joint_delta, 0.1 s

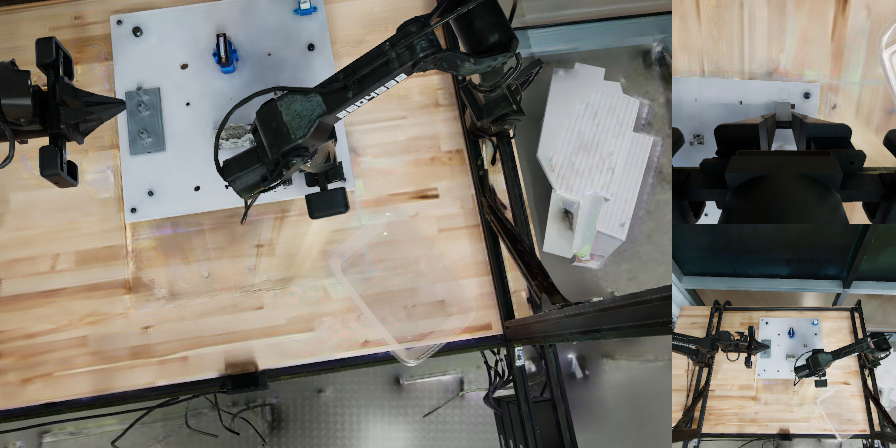R joints 15 107 80 -77 7 14, 279 53 88, -21 -18 -96, -5 98 -18, 16. Camera 310 355 983, -3 -21 -98, -99 14 0

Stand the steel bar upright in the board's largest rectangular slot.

R496506494509502497484
